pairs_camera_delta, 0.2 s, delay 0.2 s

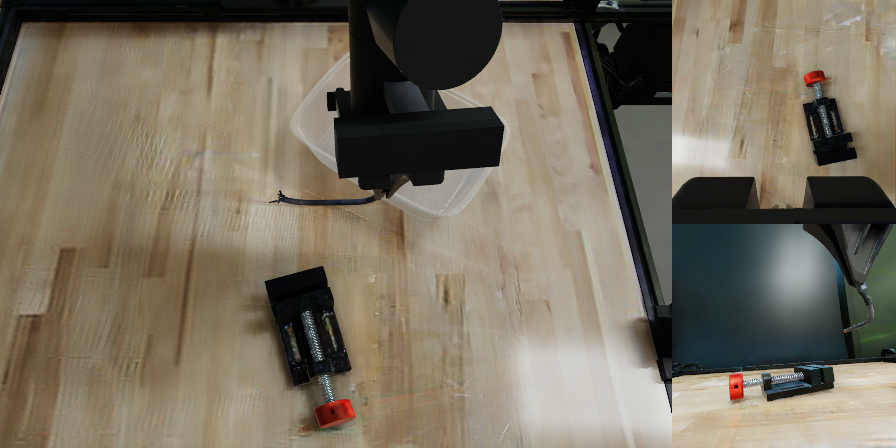R 39 -34 507, 4 81 59, -100 8 -4, 5. Camera 584, 0 -45 -89

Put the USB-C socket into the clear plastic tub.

position x=+26 y=-29 z=+28 rotation rx=+12.1 ry=+2.4 rz=+10.3 grip=-5
